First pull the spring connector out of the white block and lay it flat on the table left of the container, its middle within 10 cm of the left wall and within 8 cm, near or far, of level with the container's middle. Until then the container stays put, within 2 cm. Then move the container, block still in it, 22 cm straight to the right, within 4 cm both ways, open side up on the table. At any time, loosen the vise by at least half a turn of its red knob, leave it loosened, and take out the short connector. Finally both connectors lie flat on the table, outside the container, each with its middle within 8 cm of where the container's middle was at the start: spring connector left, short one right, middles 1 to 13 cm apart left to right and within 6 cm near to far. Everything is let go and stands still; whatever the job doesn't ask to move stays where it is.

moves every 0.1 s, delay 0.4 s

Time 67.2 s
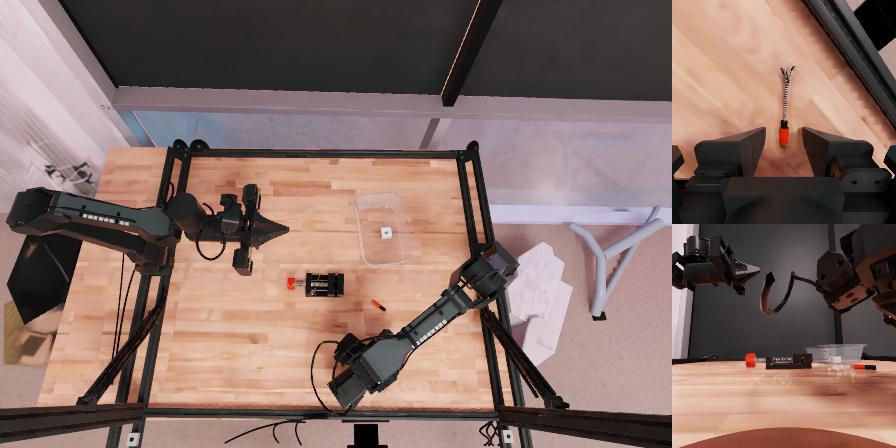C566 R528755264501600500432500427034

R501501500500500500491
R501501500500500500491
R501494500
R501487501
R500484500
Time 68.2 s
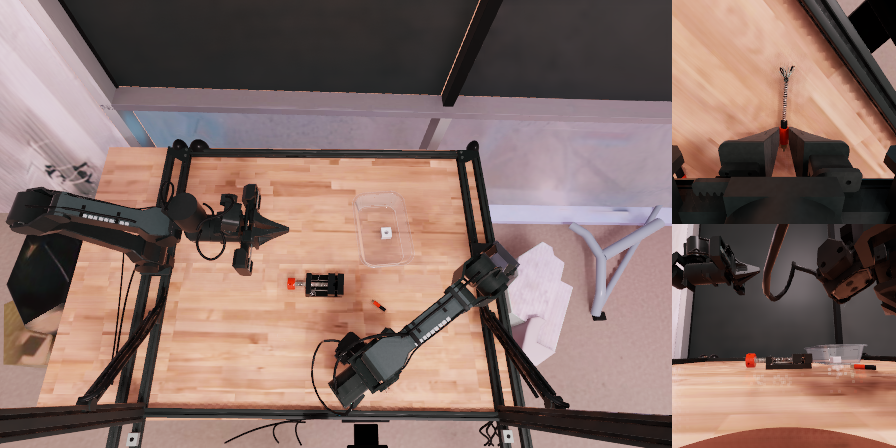C566 R528751264501600500432500427010

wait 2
R505500514500498500491
R510501527501497500491
R512501534501496500491
R513501534500496500491
R513501535500497500491
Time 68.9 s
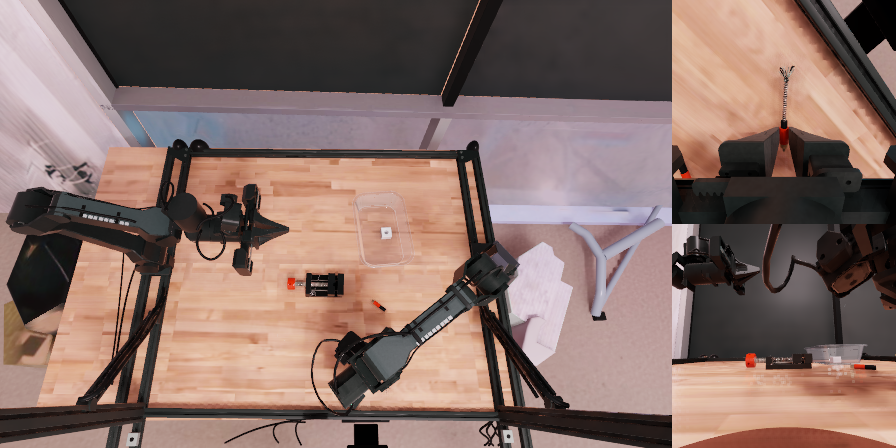C566 R529749265501600499432500427010

R508502522
R508502521500498500491
R511503526500496500491
R511504529500496500491
R506510517
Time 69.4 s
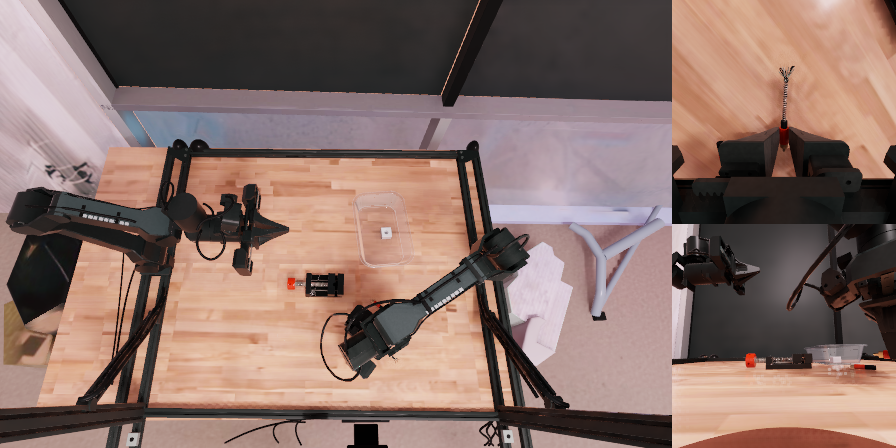C566 R535749281501600500436500423010

R502517508
R501515503
R500509501
R499504499500500500514
R500502500500500499512
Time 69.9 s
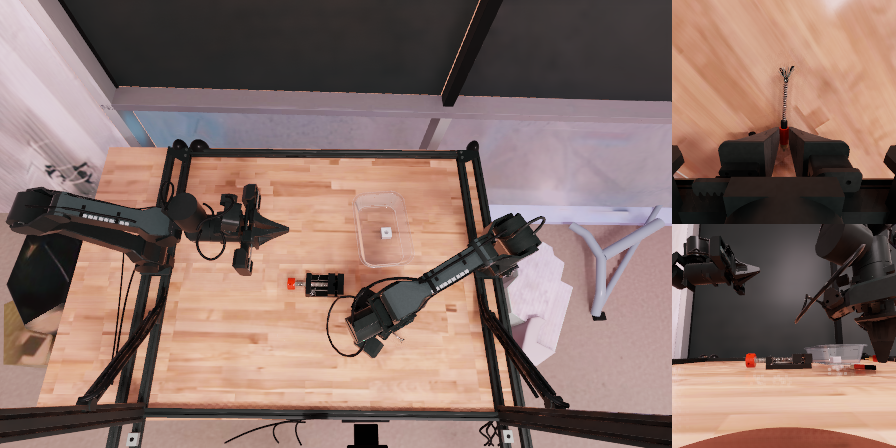C566 R539753291500600500440500420010

R500500500500500499510
hold
hold
hold
R500489500500500500506
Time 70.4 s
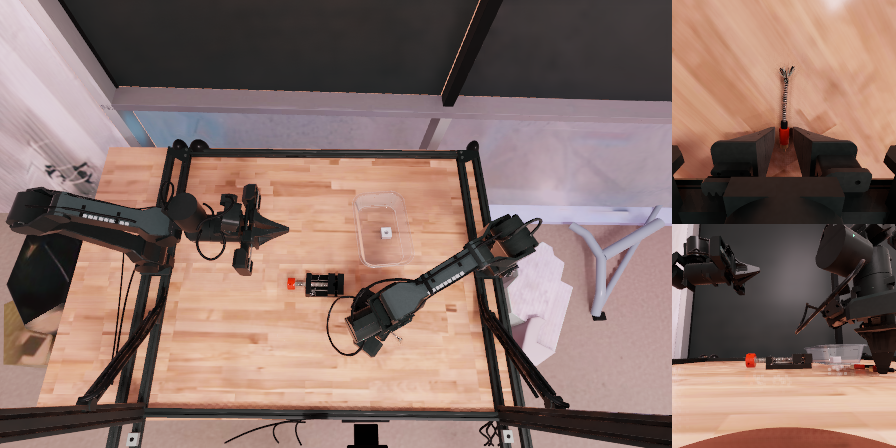C566 R539755291501600500440500420020

R502476500500500500506
R501461500500500501526
R501454500500500500523
R501459499500499500525
R501469500500500500514
R501485500500500500508
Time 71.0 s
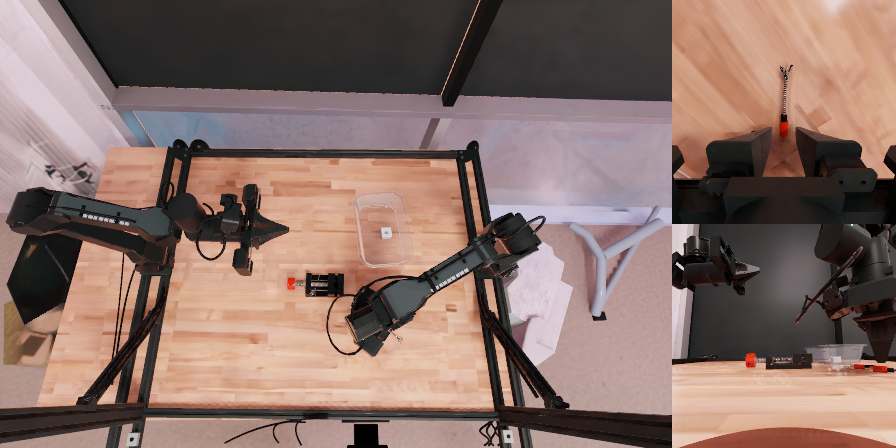C566 R539749291501600500440500420029

R500494500
hold
hold
hold
hold
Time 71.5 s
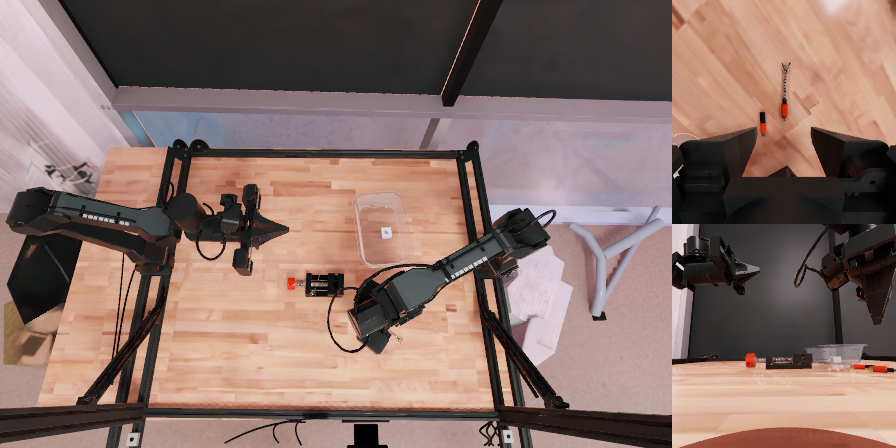C566 R539734291501600500440501420059

hold
hold
hold
hold
hold
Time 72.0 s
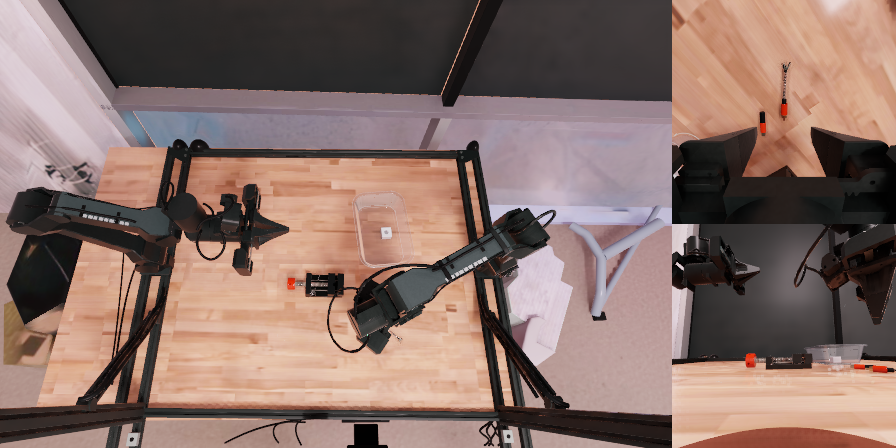C566 R539734291501600500440501420059

hold
hold
hold
hold
hold
